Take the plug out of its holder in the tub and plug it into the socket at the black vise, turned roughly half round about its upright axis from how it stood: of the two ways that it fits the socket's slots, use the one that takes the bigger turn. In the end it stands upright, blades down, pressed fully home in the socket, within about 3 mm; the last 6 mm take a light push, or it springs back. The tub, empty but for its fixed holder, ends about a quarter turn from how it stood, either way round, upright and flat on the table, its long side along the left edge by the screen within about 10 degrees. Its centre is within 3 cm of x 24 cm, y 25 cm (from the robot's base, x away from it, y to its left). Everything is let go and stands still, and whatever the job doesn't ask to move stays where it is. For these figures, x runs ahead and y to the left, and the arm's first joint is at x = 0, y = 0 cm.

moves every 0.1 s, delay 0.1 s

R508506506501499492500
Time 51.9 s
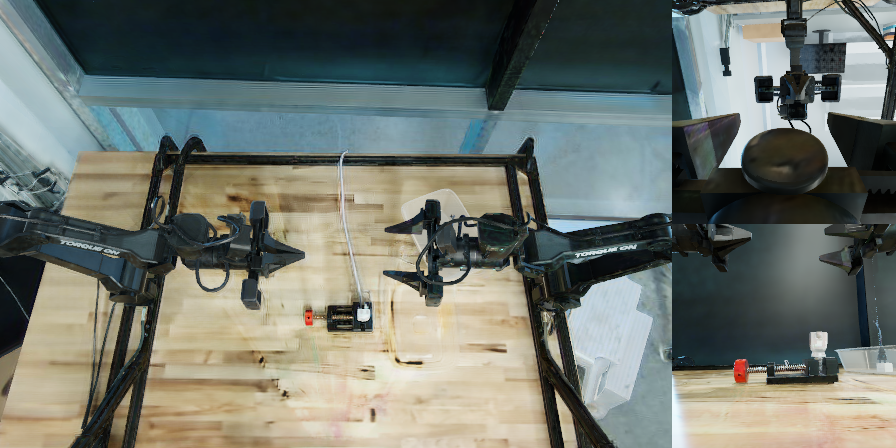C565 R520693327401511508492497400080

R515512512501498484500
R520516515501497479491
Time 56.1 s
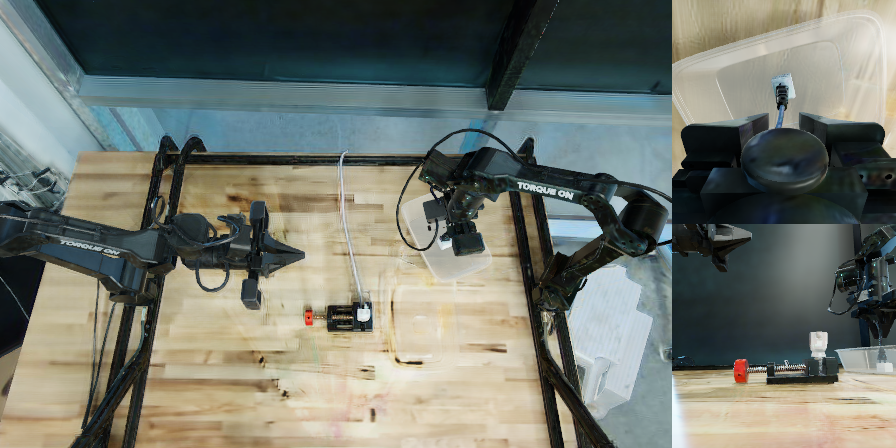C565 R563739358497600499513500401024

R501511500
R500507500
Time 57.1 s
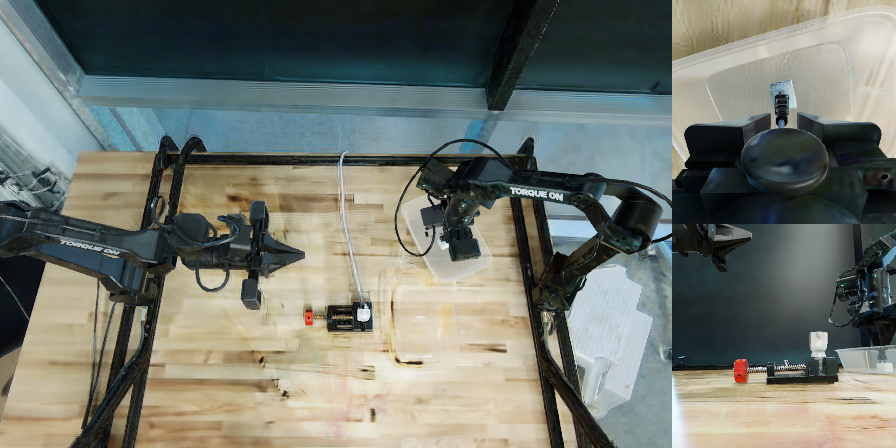C565 R563745358497600499513500401018

R501500500500500500488
R500500500500500500491
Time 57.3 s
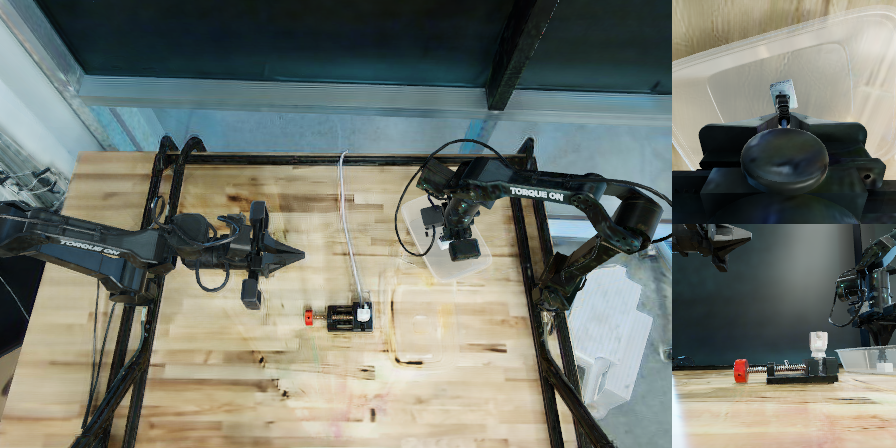C565 R563745358497600500513500401010

R501501500500500500491
R500501500500500500491
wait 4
R500493500
R500485499
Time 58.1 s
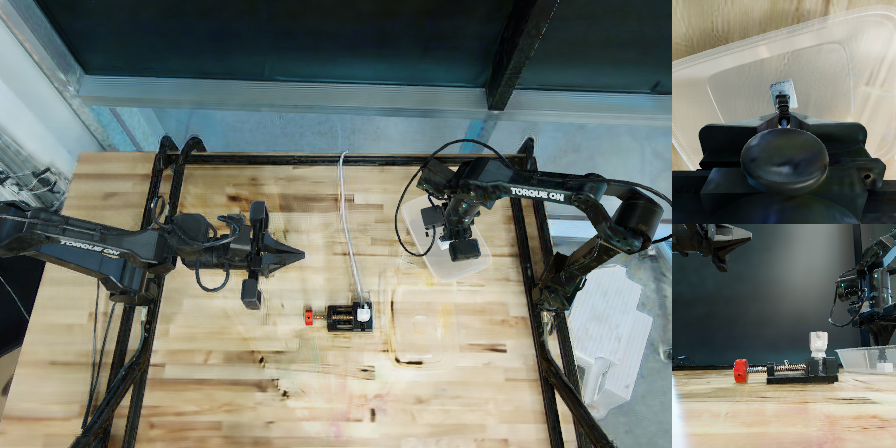C565 R563745358497600500513500401010

R495472497500492500491
R491464492501483500491
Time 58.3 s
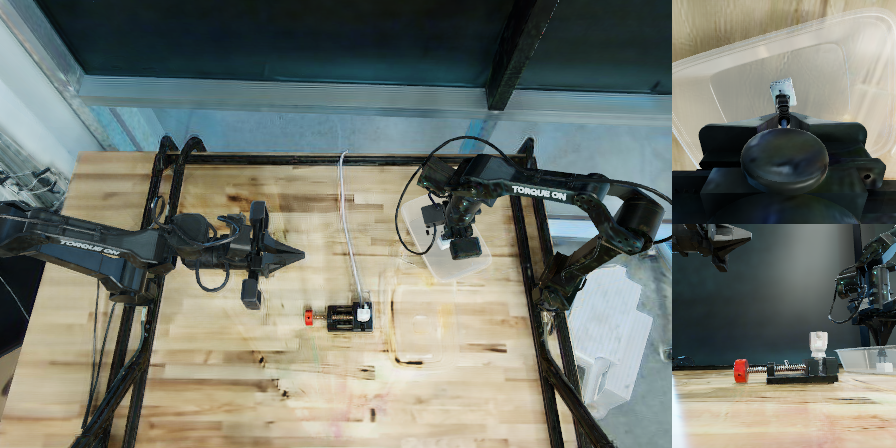C565 R562740358498600499515500401010

R483458485501479501491
R479457479500479500491
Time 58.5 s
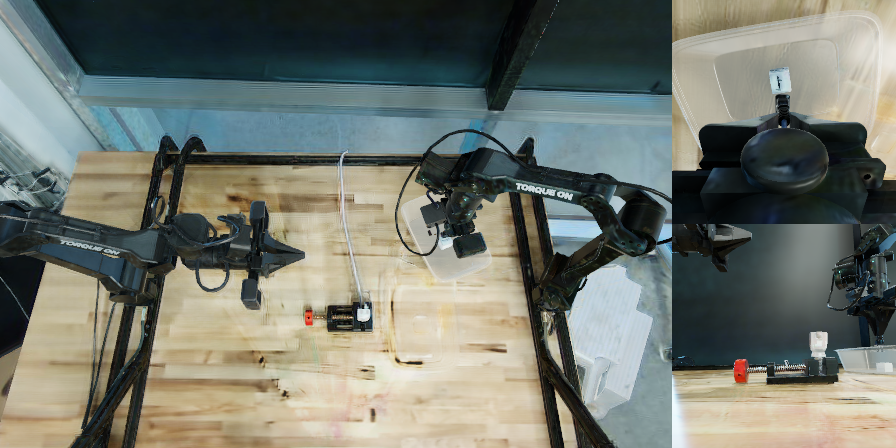C565 R560732355498600499531500405010

R474470477501482500491
R474487475501485500491
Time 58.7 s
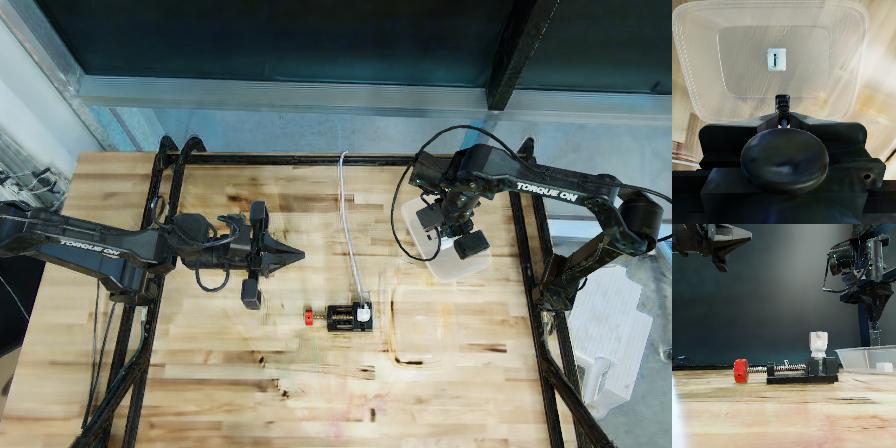C565 R556726351498600499540500408010

R473496475501486500491
R484496485500492500491
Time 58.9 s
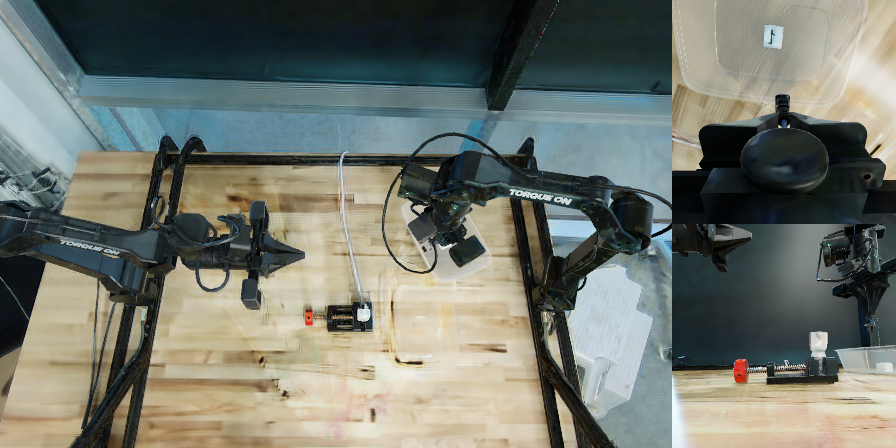C565 R550724346498600499550500413010

R484498485500491500491
R478499480500489500491
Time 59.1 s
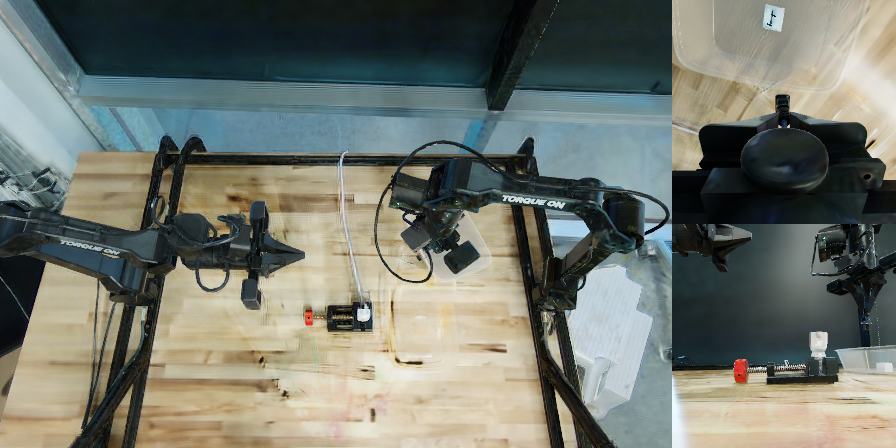C565 R547724343499600500555500417010

R472499474501486500491
R483498484500492501491
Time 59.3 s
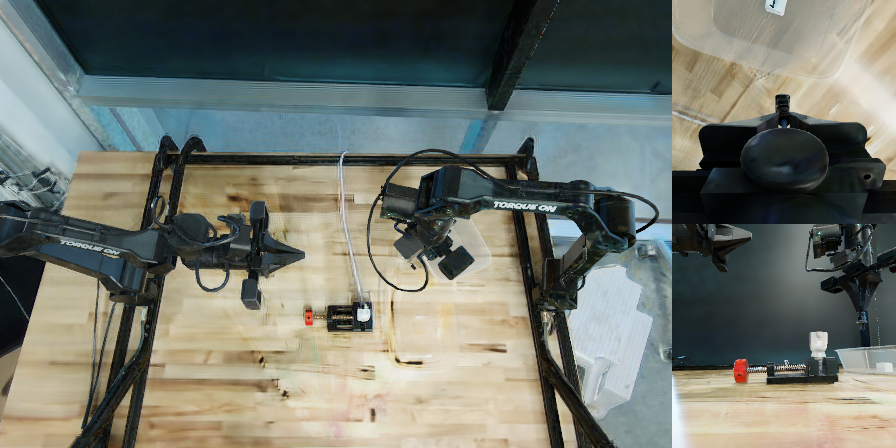C565 R541724337499600500564501423010

R483498484500492501491
R478499480500489500491
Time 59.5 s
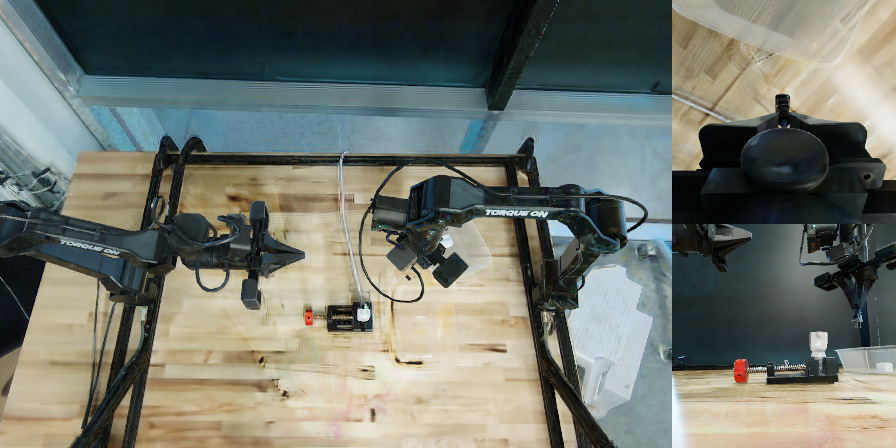C565 R539724335499600500566501425010

R472499473500485500491
R484499484500491500491
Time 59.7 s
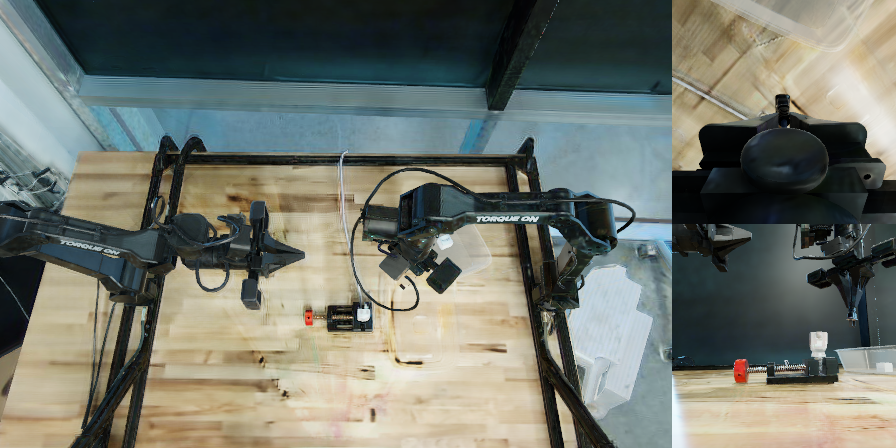C565 R534724331499600500572501431010

R483498484501491501491
R478499480501489500491
